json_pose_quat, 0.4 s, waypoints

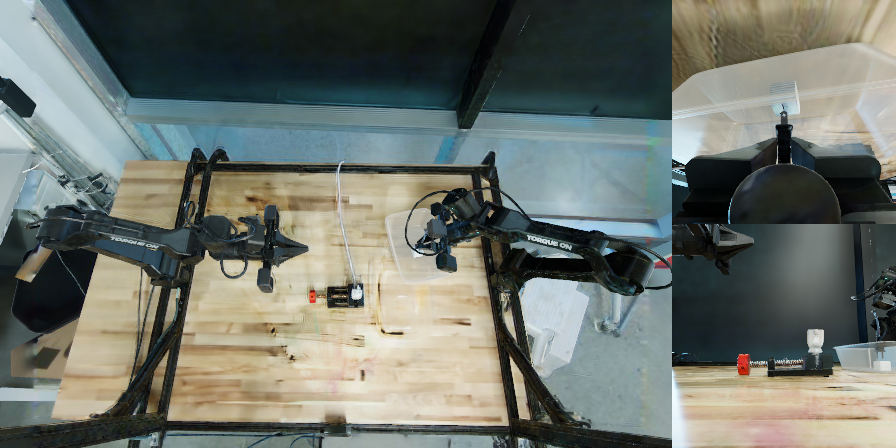R 232 -90 63, 65 1 -76, 0 100 1, 12. Camera 470 289 1036, 0 -41 -91, -100 -2 1
{"arm": {"position": [0.232, -0.090, 0.063], "rotation": [0.345, 0.002, 0.939, 0.007], "gripper": 0.012}}

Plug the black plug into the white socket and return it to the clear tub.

{"arm": {"position": [0.231, -0.090, 0.059], "rotation": [0.342, -0.003, 0.940, 0.000], "gripper": 0.000}}
